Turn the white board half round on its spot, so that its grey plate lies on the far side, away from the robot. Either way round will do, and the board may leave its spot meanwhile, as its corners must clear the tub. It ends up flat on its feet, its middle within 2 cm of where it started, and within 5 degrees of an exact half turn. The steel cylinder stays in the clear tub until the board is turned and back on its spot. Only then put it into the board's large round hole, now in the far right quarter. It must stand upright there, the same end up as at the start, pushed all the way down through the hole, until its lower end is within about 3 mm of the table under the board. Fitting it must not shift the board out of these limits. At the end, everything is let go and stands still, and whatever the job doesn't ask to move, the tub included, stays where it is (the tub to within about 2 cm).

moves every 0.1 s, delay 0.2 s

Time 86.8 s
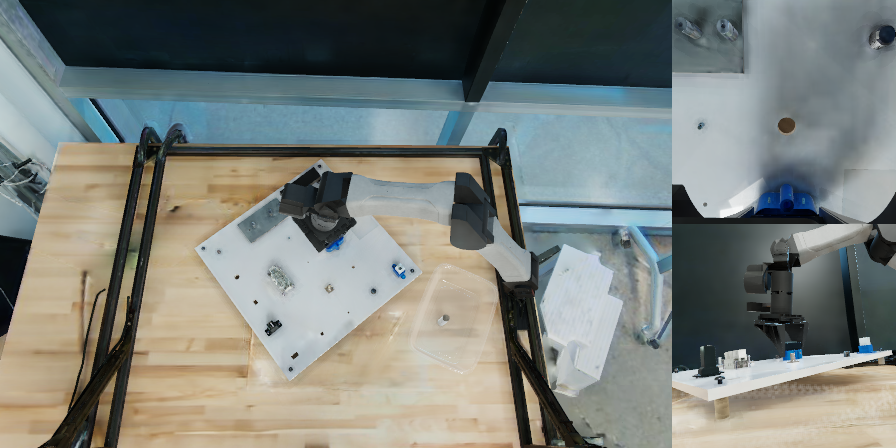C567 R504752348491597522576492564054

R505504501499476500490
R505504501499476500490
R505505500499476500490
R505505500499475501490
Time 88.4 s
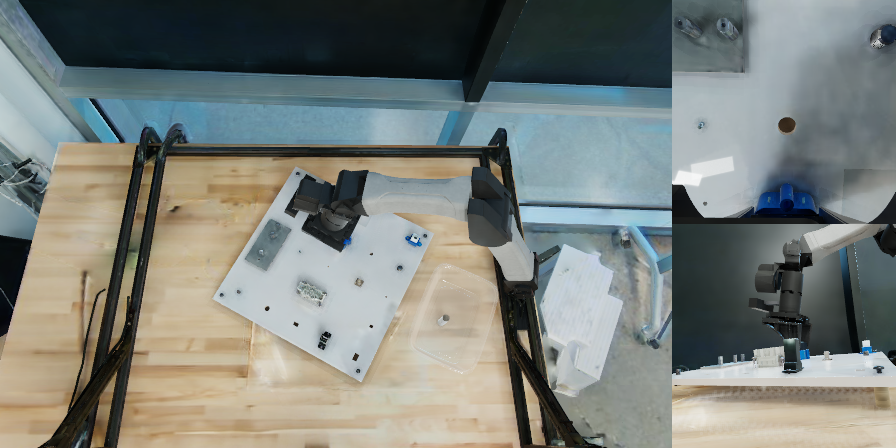C567 R509752349484597516545492589054

hold
hold
hold
R498506501
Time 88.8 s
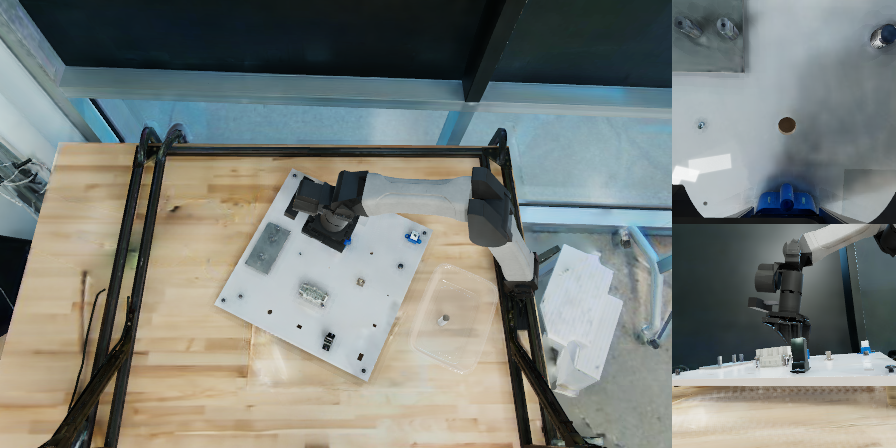C567 R509752349483597516542492590054

R498511501499501501490
R497514501496501502490
R497517501494501503490
R498514502495501502490
R498511502497502501490
R498506502499502501522
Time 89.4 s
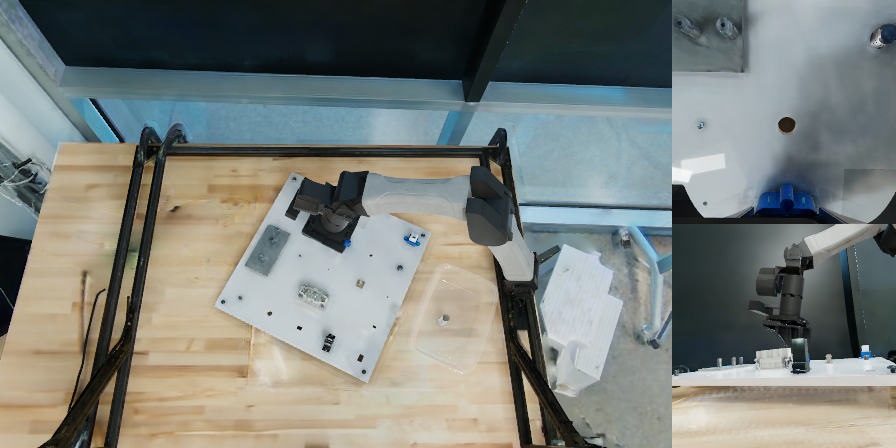C567 R509755349482598512542497591054

R498505501499502501522
R498505501499502501521
R500513503500503498500
R503531506500504493500
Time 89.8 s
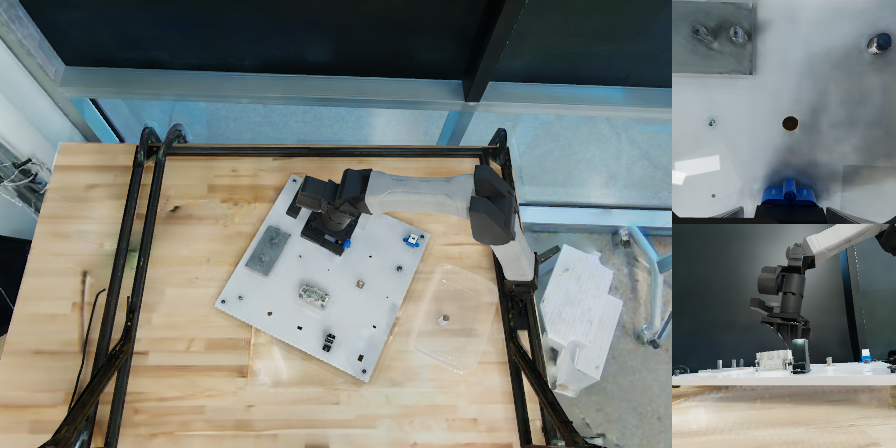C567 R508751348476597510540501592074

R508541505500505489500
R509541504499504489500
R509524502499504489500
R509506502499503491500
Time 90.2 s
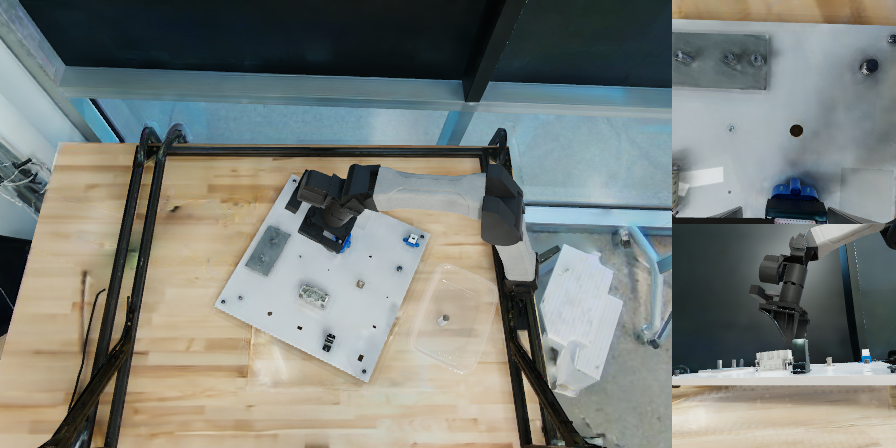C567 R506747348471595510540502592074

R509494502499502491500
R509482501499502492500
R509483502499502494500
R509489502500502495500
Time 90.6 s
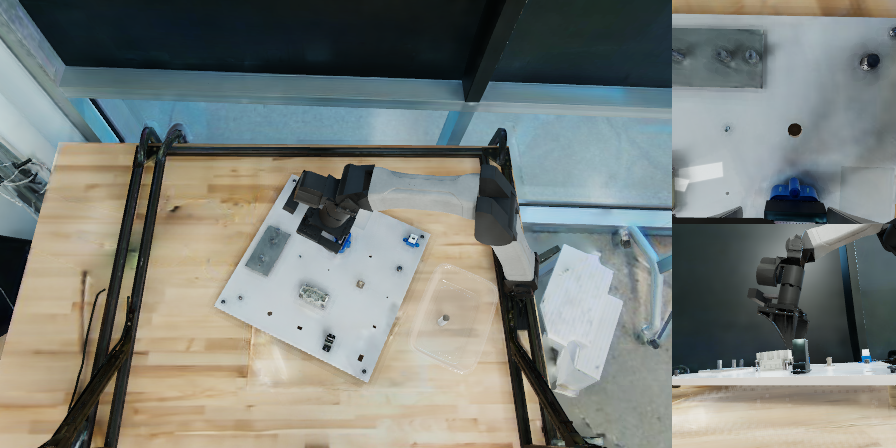C567 R506747348475596510541501591074

R511500501500501494500
R511503502500501494500
R507502502500501496500
R506502502500501496500
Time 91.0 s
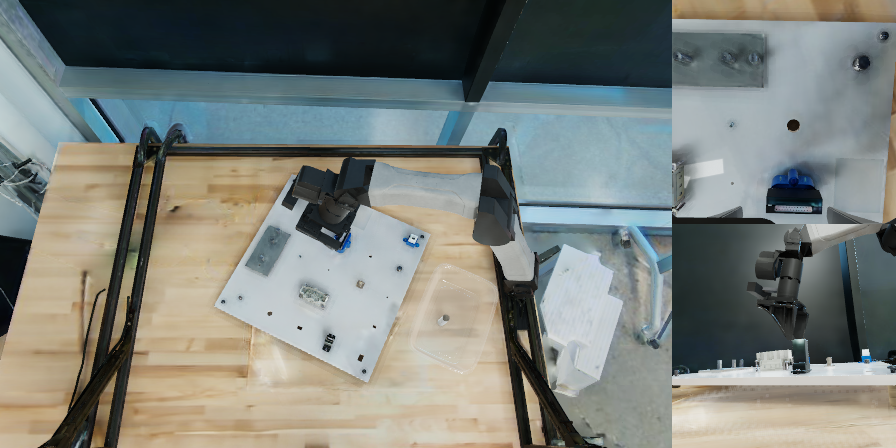C567 R506743348477597510541501591074

R504502502
R502502502
R500502502
hold
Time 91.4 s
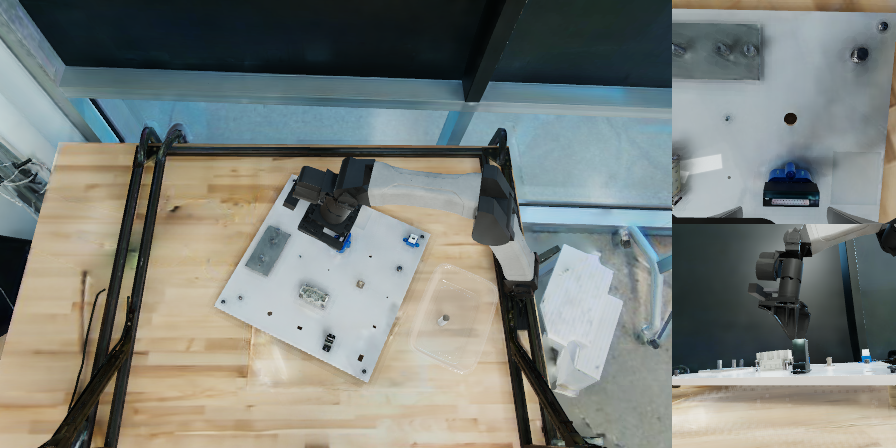C567 R508743348480597510542500591074

hold
hold
hold
hold
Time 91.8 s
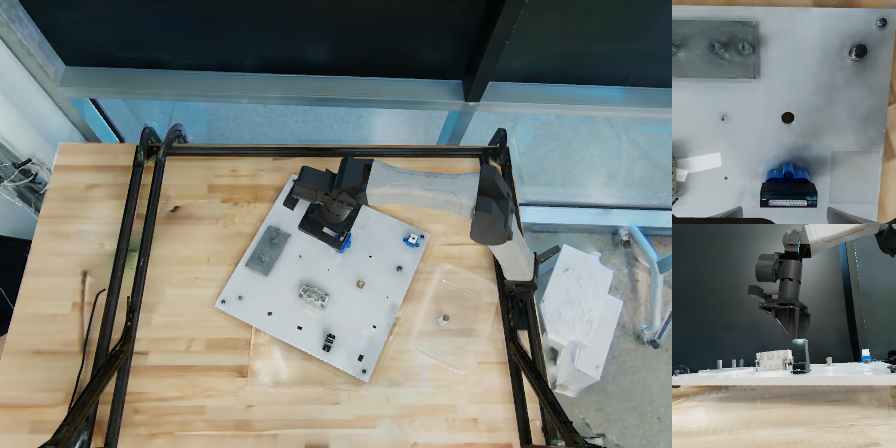C567 R508744348481598510542499591074

hold
R506491496500496502500
R513483493501493503500
R529475482501487504490
R541464472502481507490
R551459462502475511490
R553461456501472514500
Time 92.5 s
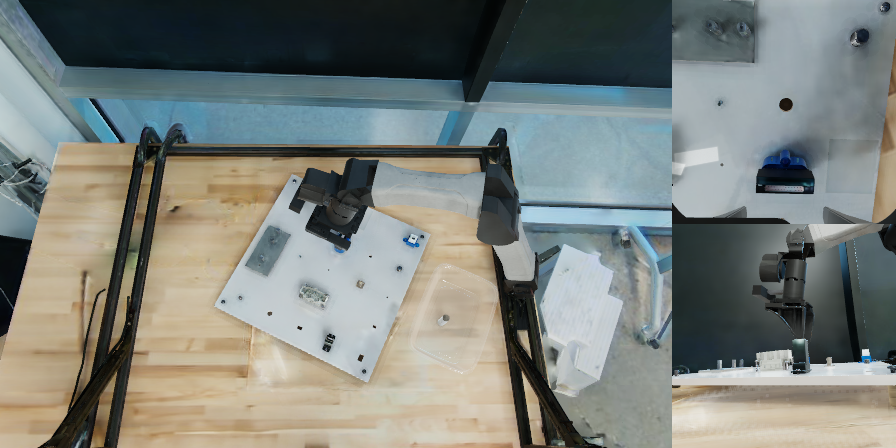C567 R514743347483598509538498592064

R555472453500470514488
R555482453500470513500
R555490453499470512488
R555494452498471511500
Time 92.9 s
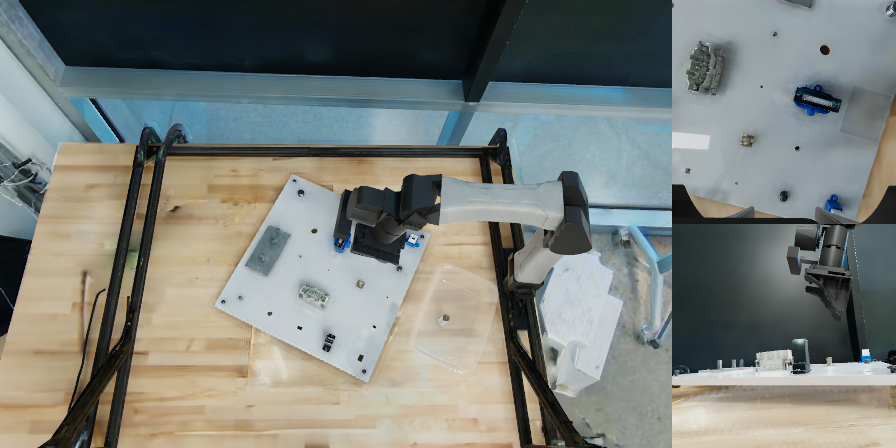C567 R534732333472596505515499599049

R555500452498471511495
R556505452497472511505
R550514458497475510500
R543520465496478508500
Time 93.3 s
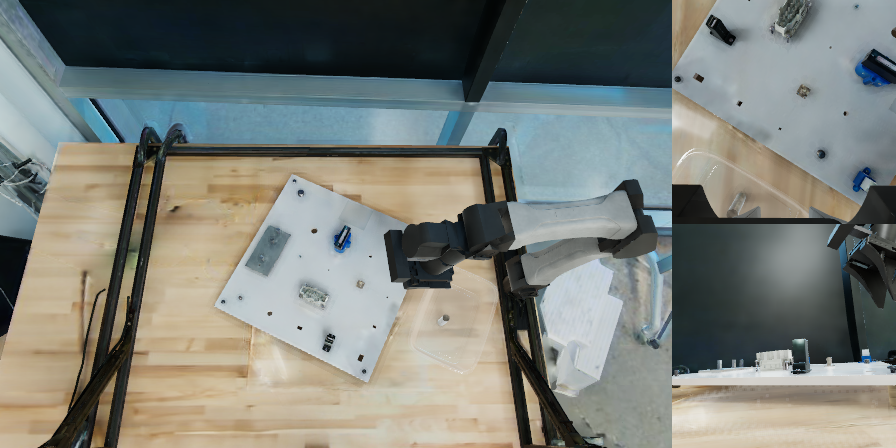C567 R553731316464593496485499599041

R526523476497484507500
R515524483497489506500
R504518489497493506500
R498513492496495506500
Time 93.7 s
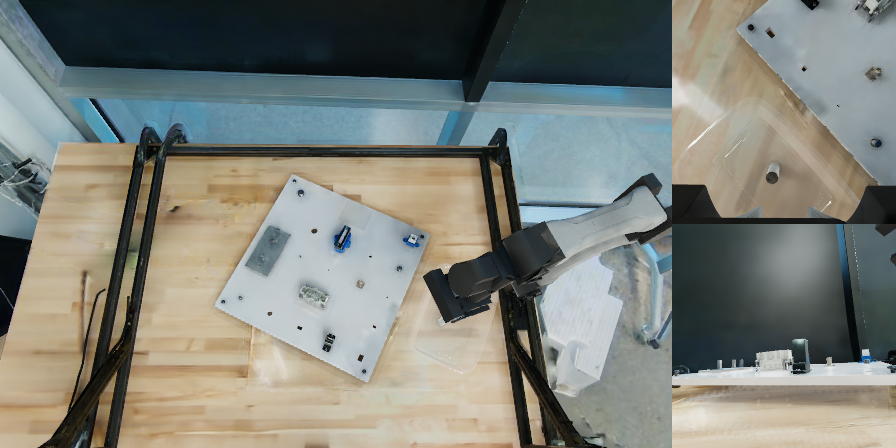C567 R568737306462591485461499592040

R495505494496497505500
R495502494497497505500
R497501495497497504500
R499501496498497503500
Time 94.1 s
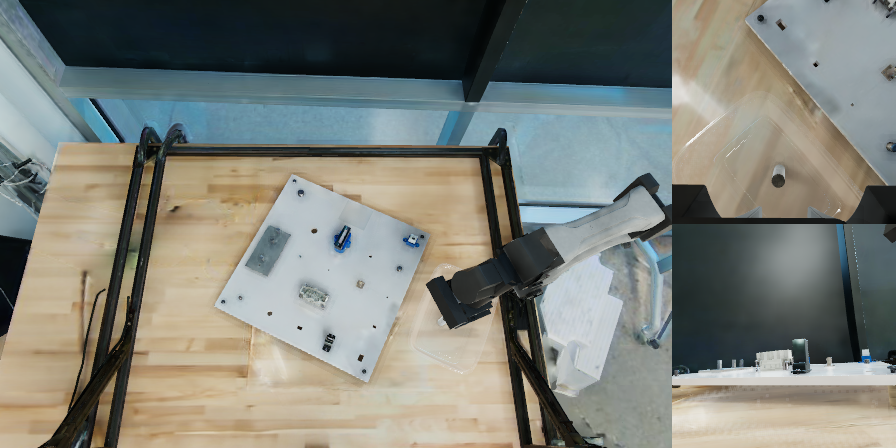C567 R569741304460590483459499591040

R500502497498497503500
R501502496498497502500
R501502497498498502500
R500500498
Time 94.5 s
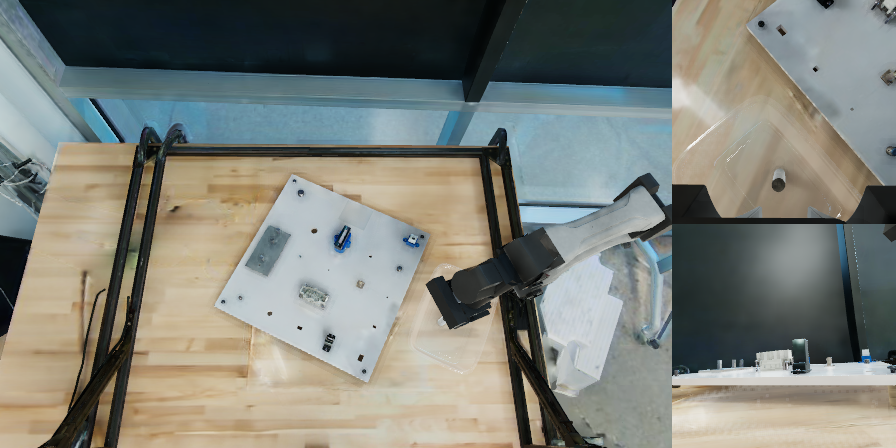C567 R568741304459590482459499591040

hold
hold
hold
hold
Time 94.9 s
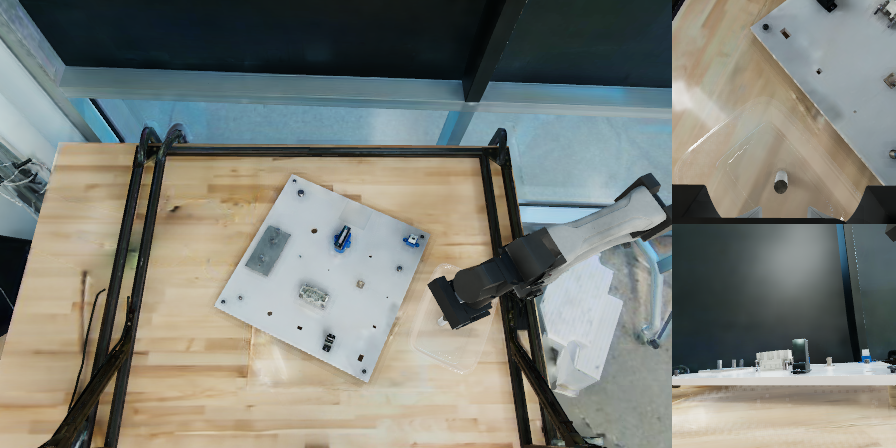C567 R568741303458589481458500591040

hold
R498513497501498500500
R496522494
R495527493501497499500
R492523493
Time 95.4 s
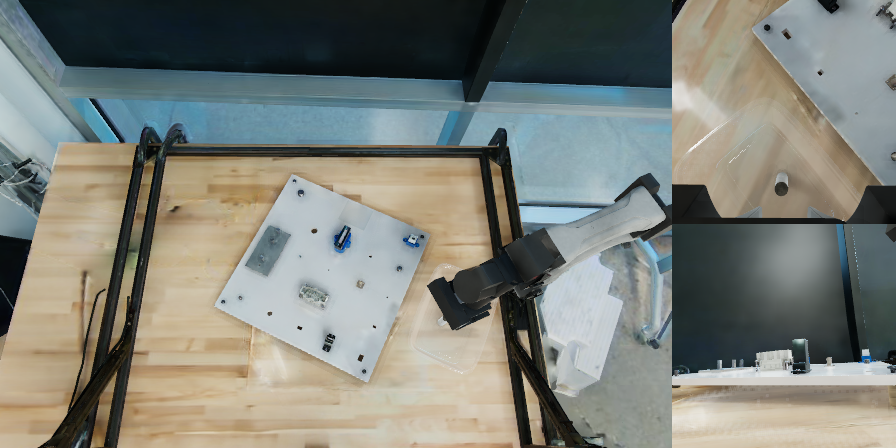C567 R568743303458589480456500590040

R490517494
R490513495
R492512497
R494510498
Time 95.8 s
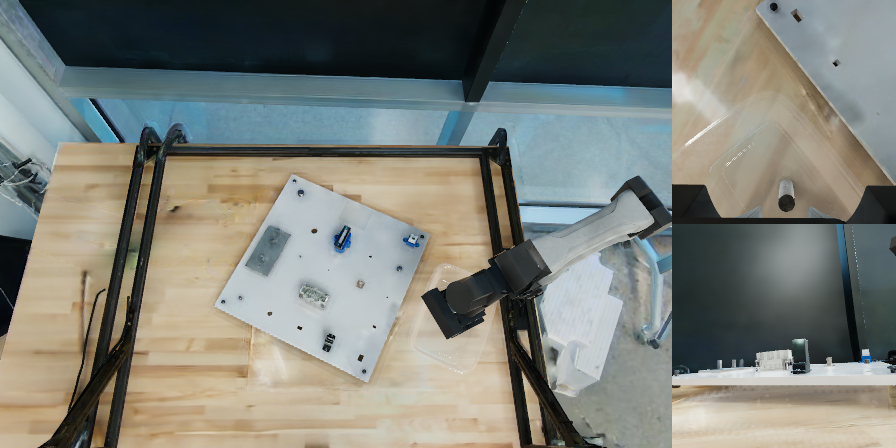C567 R568751302460590480454500589040

R495510499
R496510499
R497510499
R497509500
